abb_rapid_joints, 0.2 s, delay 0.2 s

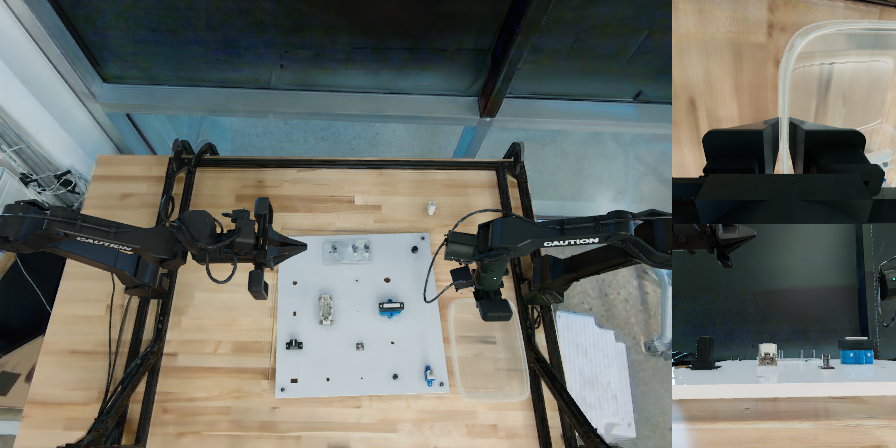R joints -11 70 31 -57 -22 -15, 144 35 53, -2 38 -92, -4 92 38, 4. Camera 474 303 1049, 1 -42 -91, -100 -2 0
MoveAbsJ [-11.5,69.7,31.5,-57.4,-21.6,-15.2], vmax, fine, tool0;
g_MoveTo 4.2;

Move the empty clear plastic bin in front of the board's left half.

MoveAbsJ [-10.9,70.6,29.9,-54.8,-21.9,-14.6], vmax, fine, tool0;
g_MoveTo 0.0;
